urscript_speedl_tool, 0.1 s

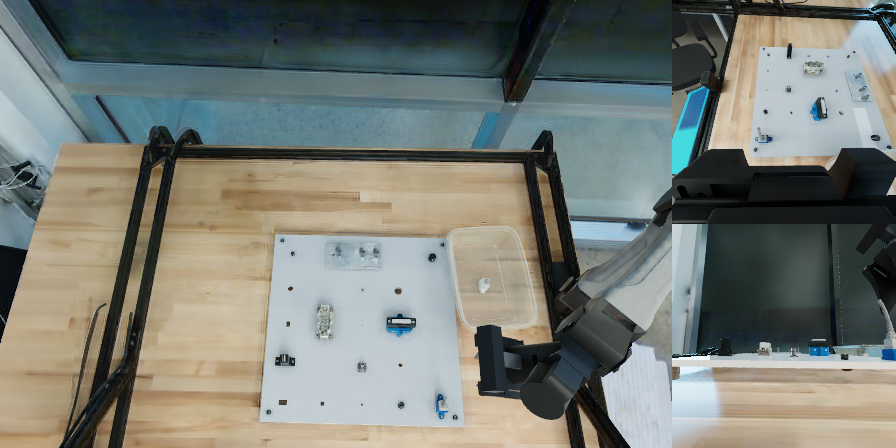R 261 877 128, -62 78 5, 3 -4 100, 43. Camera 1009, 1 91 42, 100 -1 0

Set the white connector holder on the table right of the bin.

speedl(in_tool([-0.041, 0.129, -0.012, 0.09, -0.28, 0.15]), a=5)
rq_move(103)
